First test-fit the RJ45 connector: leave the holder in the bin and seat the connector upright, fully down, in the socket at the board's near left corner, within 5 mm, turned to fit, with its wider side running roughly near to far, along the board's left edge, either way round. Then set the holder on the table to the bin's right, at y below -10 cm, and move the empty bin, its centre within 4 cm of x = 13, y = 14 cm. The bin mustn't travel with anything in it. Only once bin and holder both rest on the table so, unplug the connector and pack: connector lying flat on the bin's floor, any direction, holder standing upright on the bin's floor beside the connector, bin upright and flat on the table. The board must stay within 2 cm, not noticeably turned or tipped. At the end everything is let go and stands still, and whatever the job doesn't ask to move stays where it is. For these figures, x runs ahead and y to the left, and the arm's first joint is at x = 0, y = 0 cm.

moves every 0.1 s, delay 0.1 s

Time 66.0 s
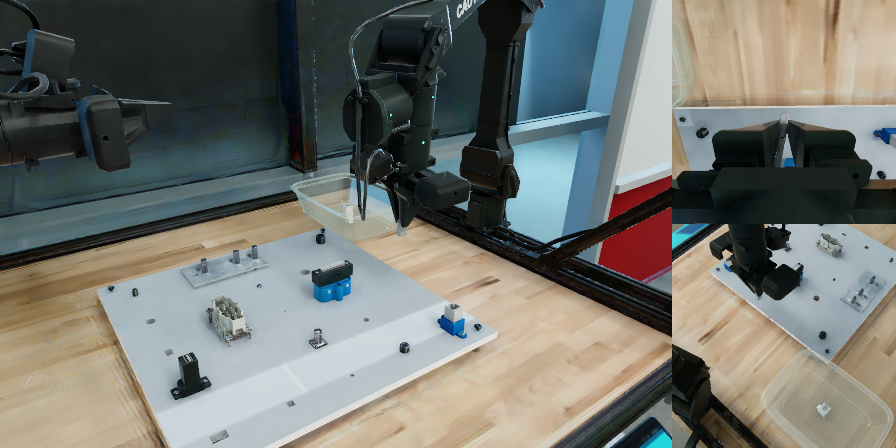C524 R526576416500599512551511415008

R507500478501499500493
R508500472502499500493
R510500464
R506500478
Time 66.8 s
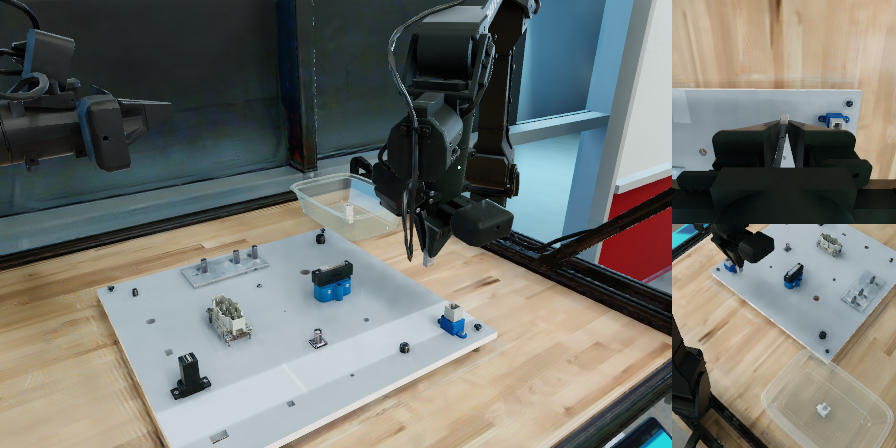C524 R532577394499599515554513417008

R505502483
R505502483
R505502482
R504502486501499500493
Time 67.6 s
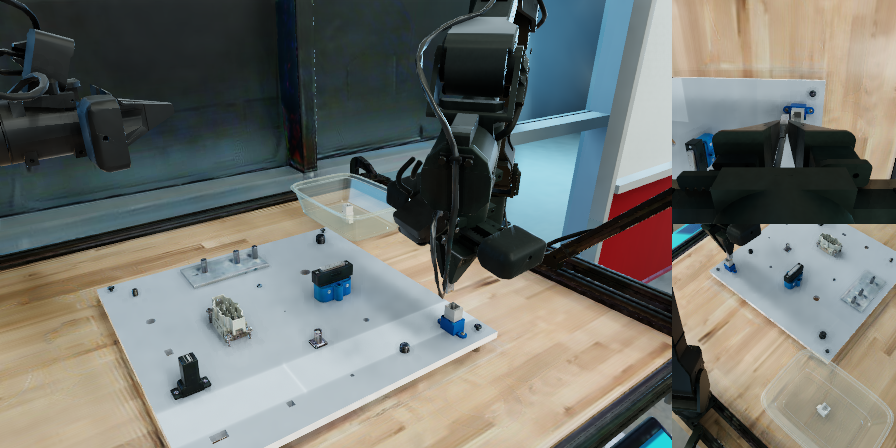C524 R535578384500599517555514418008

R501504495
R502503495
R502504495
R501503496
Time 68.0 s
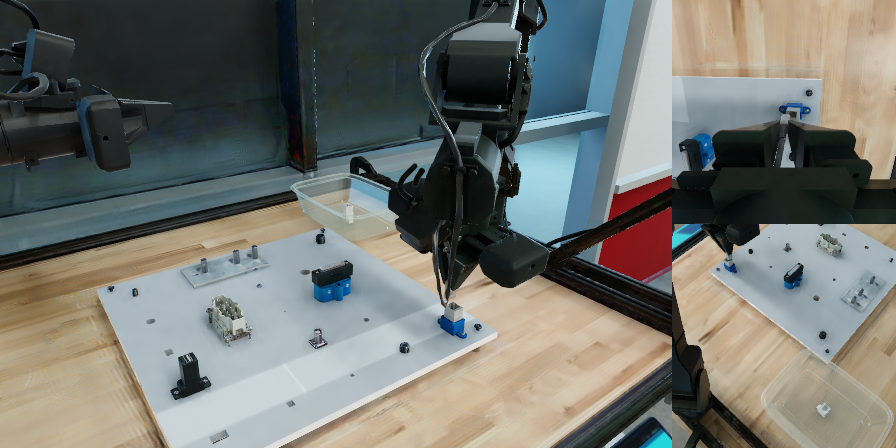C524 R536580382500598517555515418008

R501502497
hold
hold
hold
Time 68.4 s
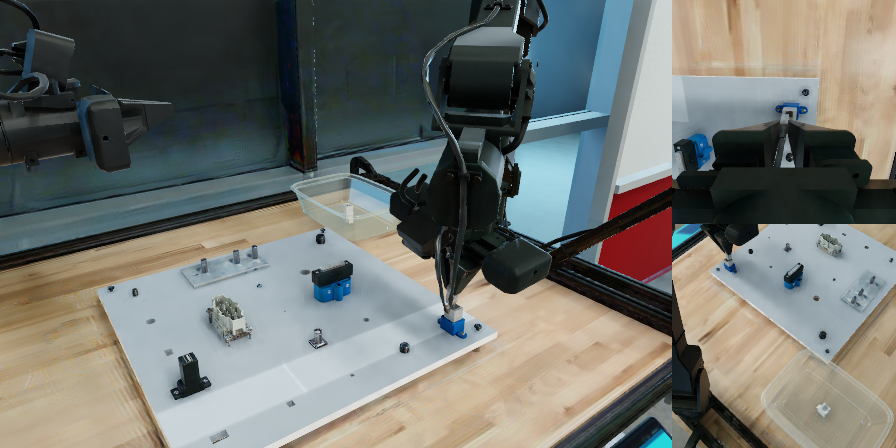C524 R536581382500598517555515418008

hold
R501501501
R502503501
R502505501
R501506501
R500505500
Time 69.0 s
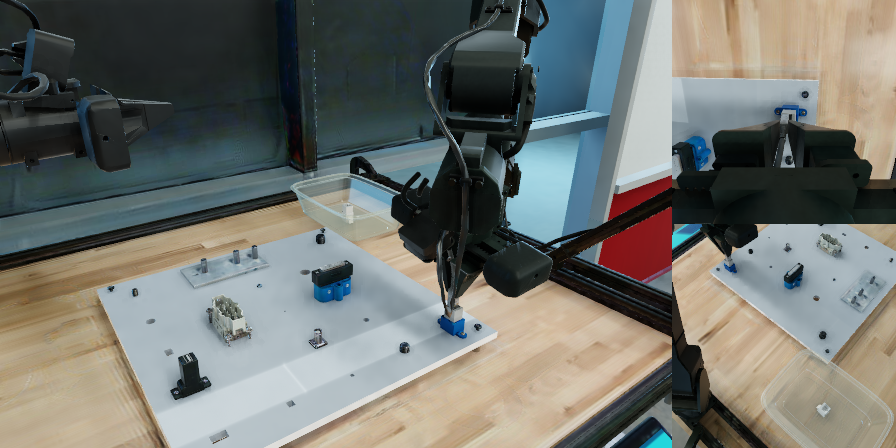C524 R536582382500599517555514418008

R501503499
R501503499
R500502498
R500501497
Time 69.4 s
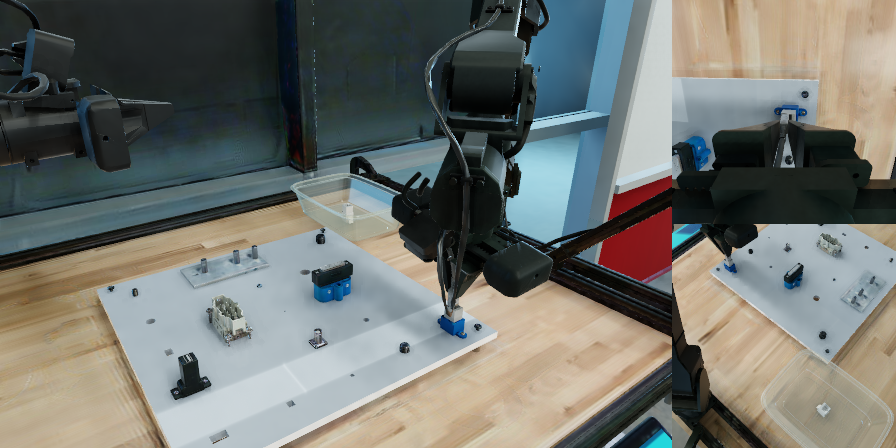C524 R536582382499599517555515418008

R500501497
R501502497
R500502496
R500501496
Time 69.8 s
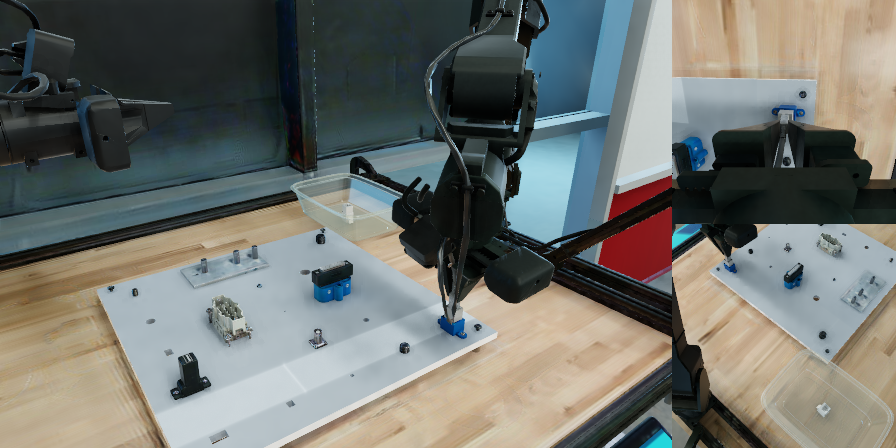C524 R536583381500598518555515418008

R500501496
R500501498497500500493
R500502499494500500493
R500502501492500499493
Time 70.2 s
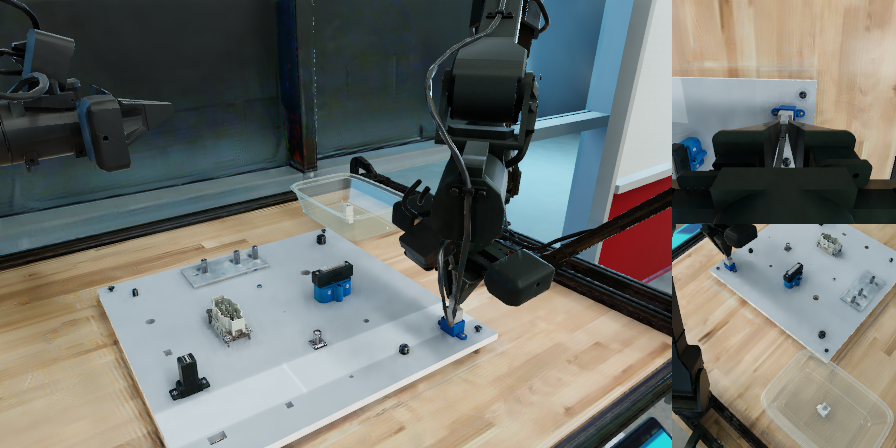C524 R536584380500599515555513417008

R500502502491500499493
R501502503491499499493
R500503504492499500493
R500504504494500500493
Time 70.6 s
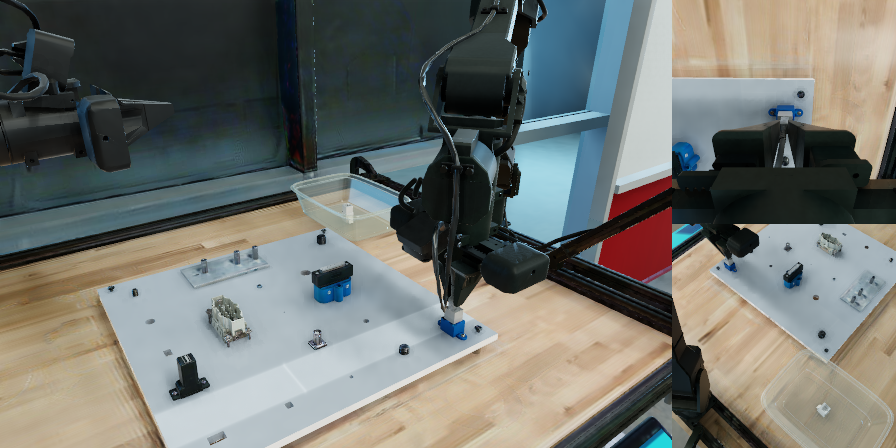C524 R536584381501600502555501417008

R500504503496500500493
R500504502
R500503501
R500503501
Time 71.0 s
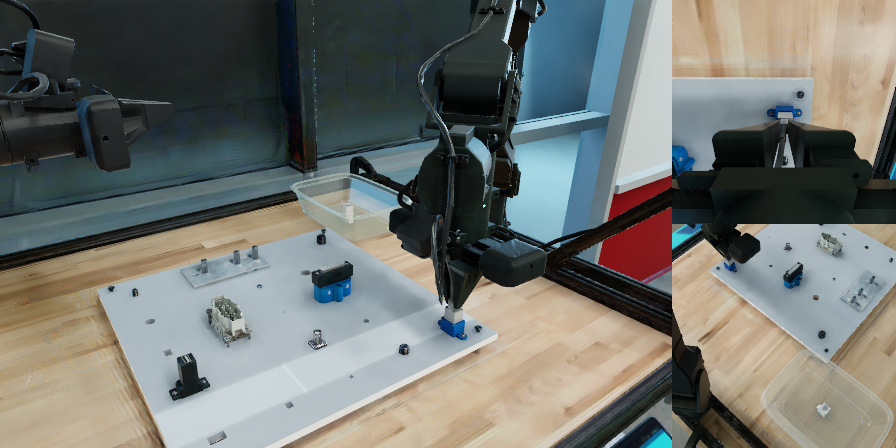C524 R536585381501600498555498417008

R501503502
R501503503
R501503502
R500500500
R500500500500500500493
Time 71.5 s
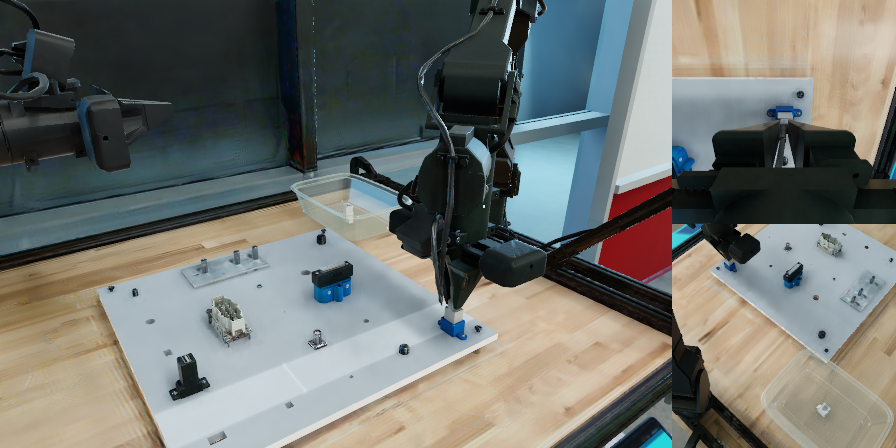C524 R536585381501600498555498417008

hold
hold
hold
hold
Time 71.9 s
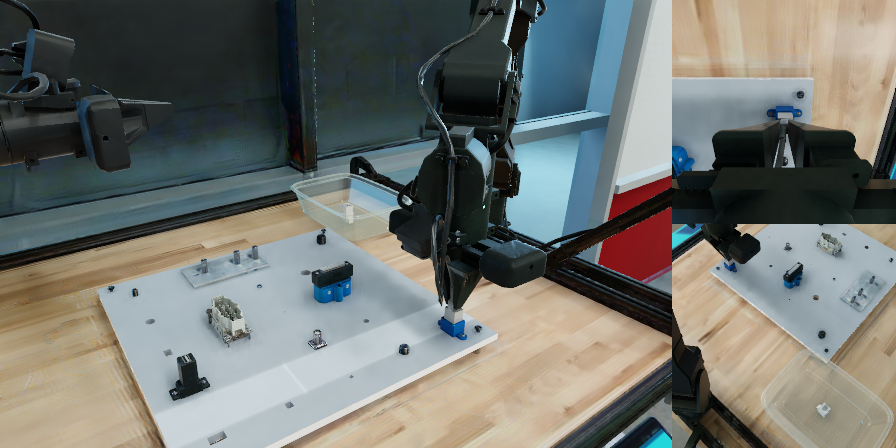C524 R536586381501600497555497417008

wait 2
R500500501500500500526
R500500500500500500526
R504495503500500501521
R508489505498500501505
R517488513498500501505
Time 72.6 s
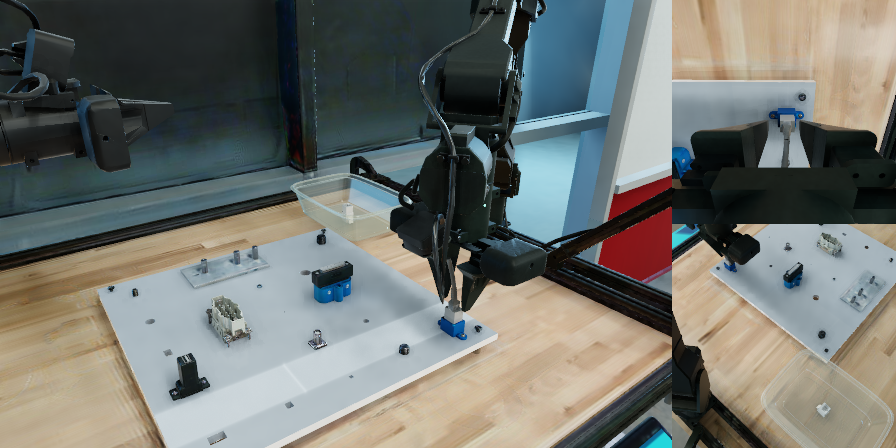C524 R538584383500600498555498417033

R523488520499500500505
R520492517
R509495522
R501497531500501500500
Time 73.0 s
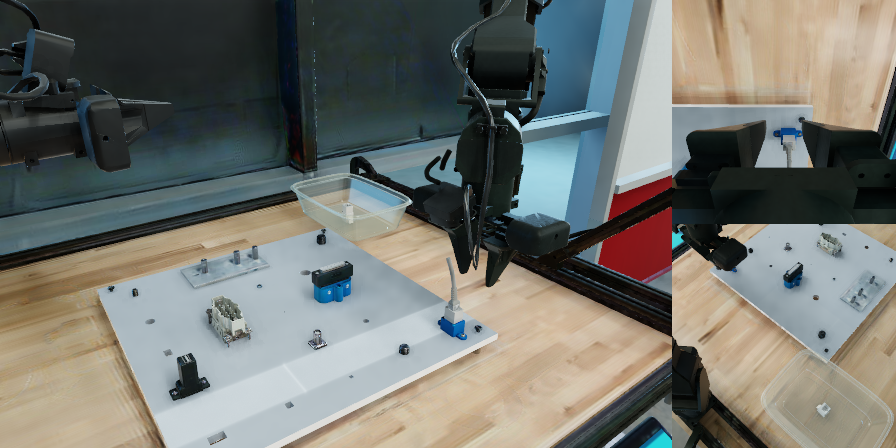C524 R545580390500600497555497417037

R498497535501502500500
R492499533
R487500533500502500500
R485500534
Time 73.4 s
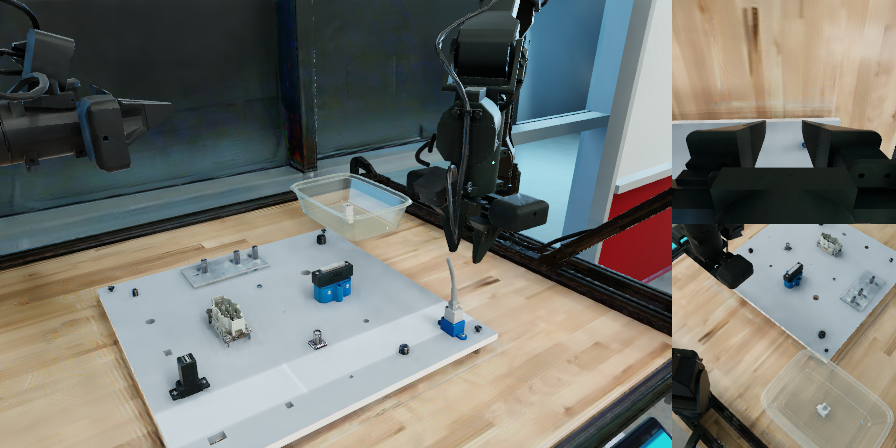C524 R542579404500600498553498415037

R491500521501501501500
R490500520
R487499527500501501500
R484500535501502500500
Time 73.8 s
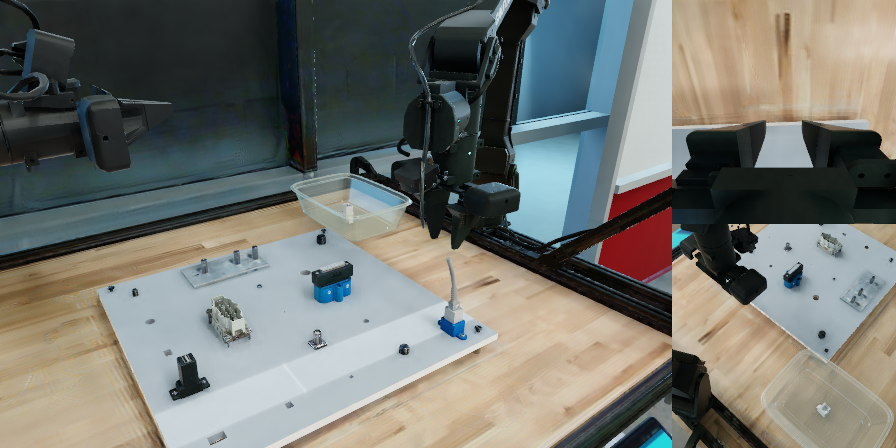C524 R537579415499600498551499414037

R491500521
R490500520500501500500
R487500527
R484501534500502500500
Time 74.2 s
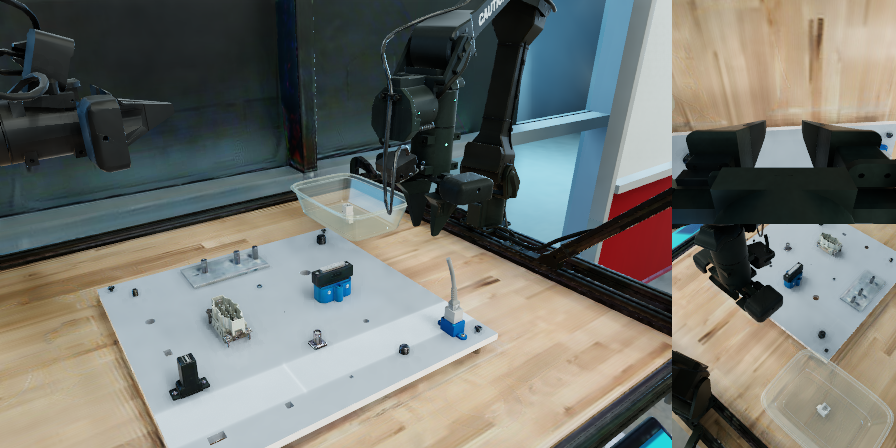C524 R532579425500600499549499413037

R491500521
R491500521
R487500527501501501500
R484501534
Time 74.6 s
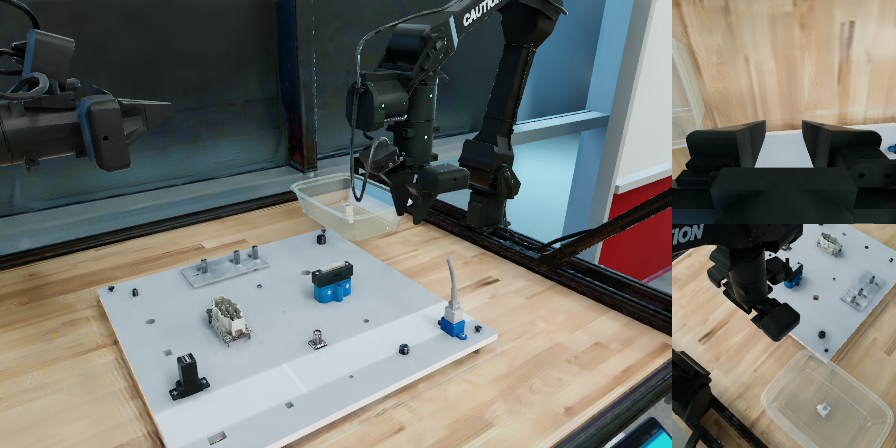C524 R528579436501600499549499413037

R490500521
R490500521500501500500
R487500526500502500500
R484500534
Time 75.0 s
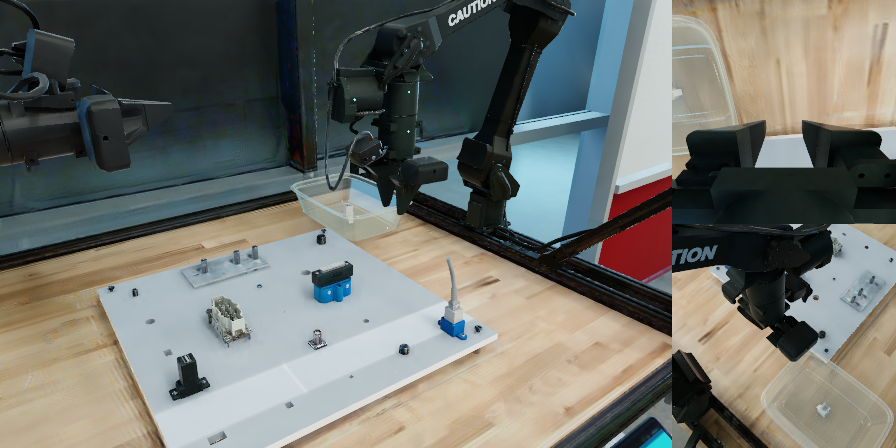C524 R523580446501600499546499411037

R490500522
R490500521501501501500
R487500527
R484500534501502500500
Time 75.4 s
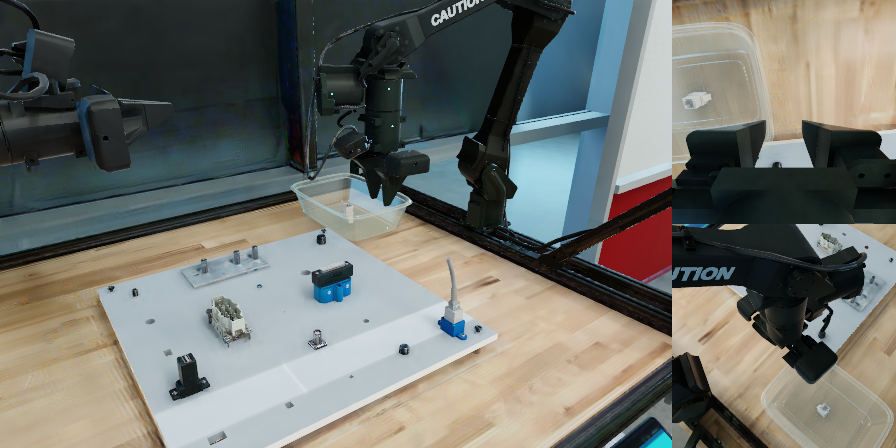C524 R518580456501600499545499411037

R489500521
R489500521
R486500527501501501500
R484500533
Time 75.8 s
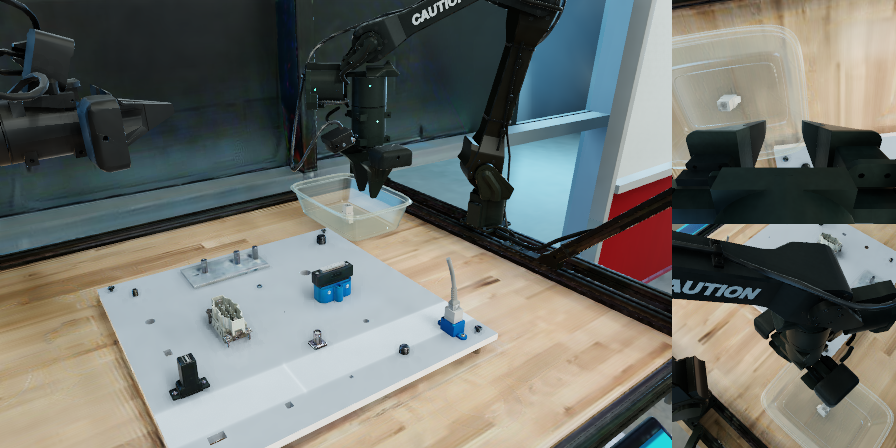C524 R514580467501600500544499410037

R489500521501501501500
R491501518
R492502518
R491502518
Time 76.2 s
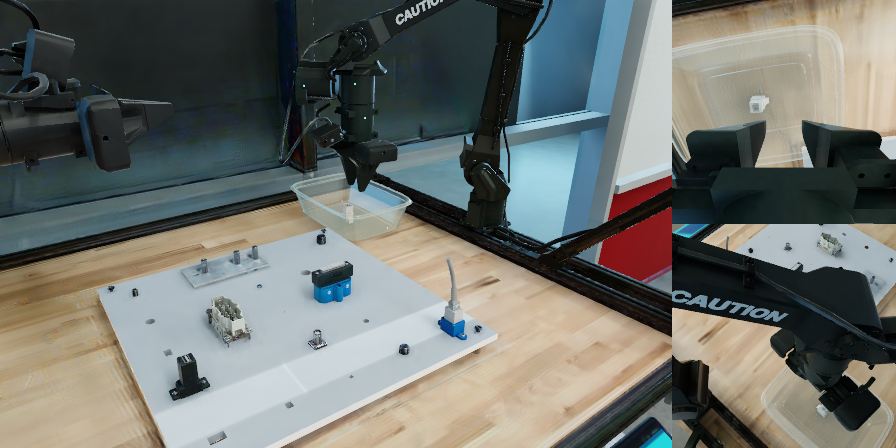C524 R510581475501600500542500409037

R493502514
R494501512500501500500
R496500508
R497502505
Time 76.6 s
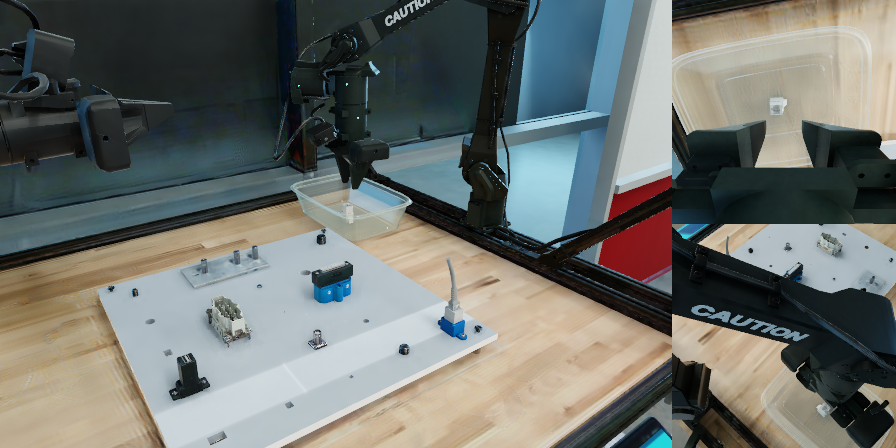C524 R508582480501600500541500409037

R498504504
R499505504
R499505504
R499504504
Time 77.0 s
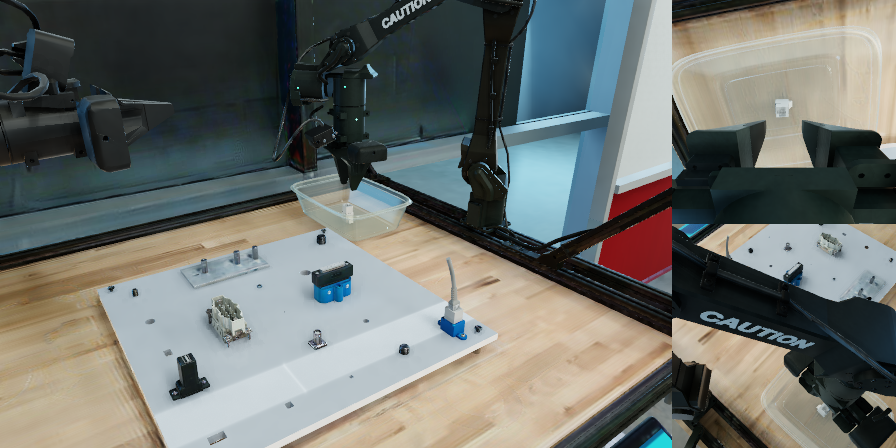C524 R508584482501600500542500409037

R499504503
R499502502
hold
hold
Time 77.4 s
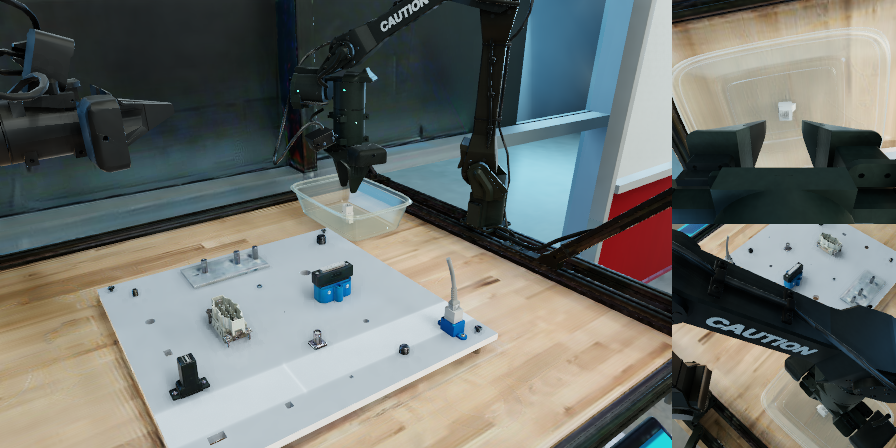C524 R508585483501600500542500409037

hold
R499507500
R499514501
R499517501
R499516501
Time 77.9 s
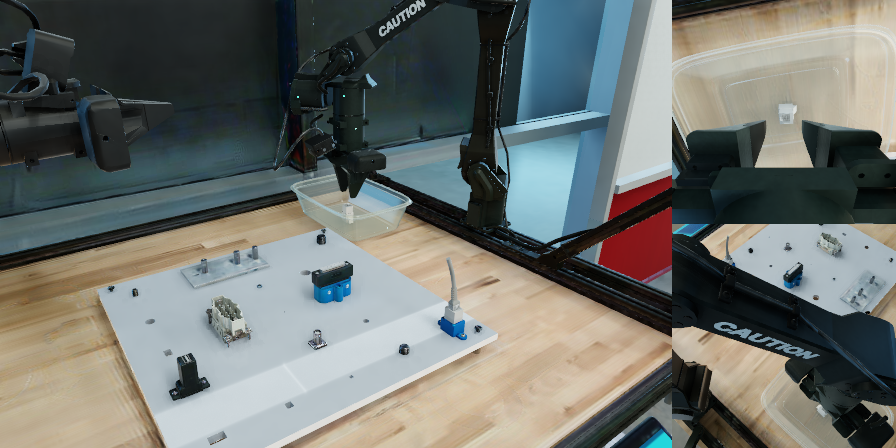C524 R507589483501600500542500409037

R499513501
R499511501
R499508501
R499507500501500500493
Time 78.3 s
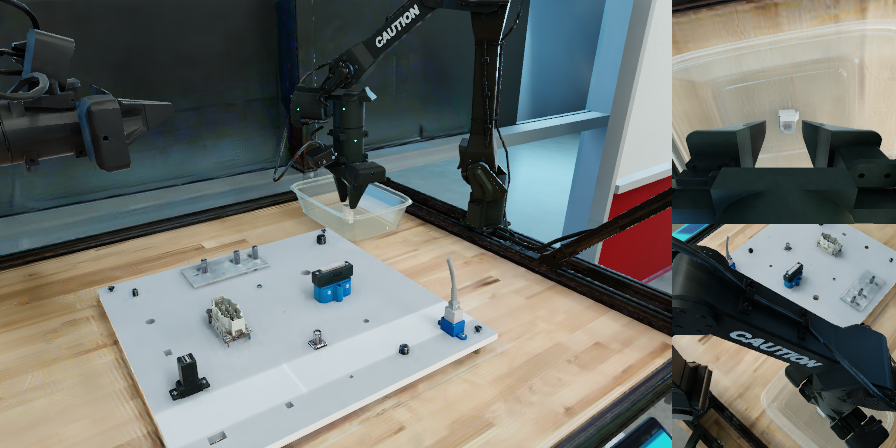C524 R507594483501600500542500409037

R499506501501500500493
R500506501500500500495
R500506500
R500505500
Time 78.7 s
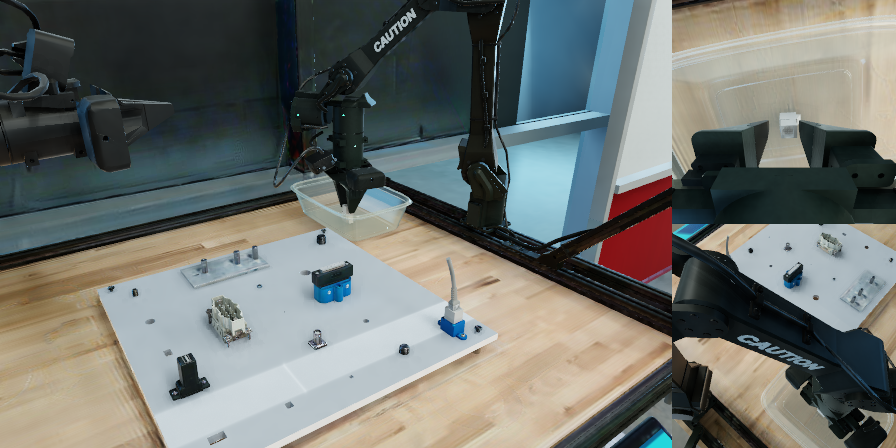C524 R507596483501600500542500409031

R499503500500500500469
R499501500500500500469
R499501500500500501481
R500500500500500501483
